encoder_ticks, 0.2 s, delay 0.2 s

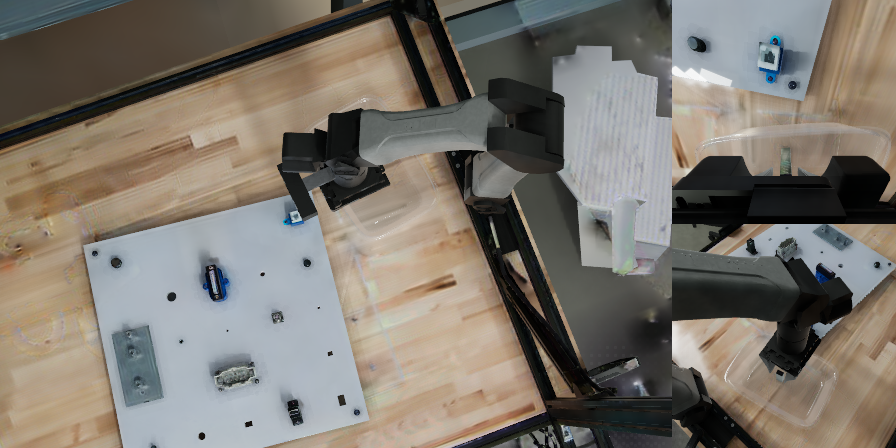R joints -23 85 53 -59 0 -29, 168 -95 52, -2 1 -100, 10 -100 -1, 37. Camera 349 219 1442, -7 -18 -98, -94 34 0
1784,3014,2647,1378,2048,1721,37

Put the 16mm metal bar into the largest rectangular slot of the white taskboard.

1784,3017,2638,1399,2047,1733,37
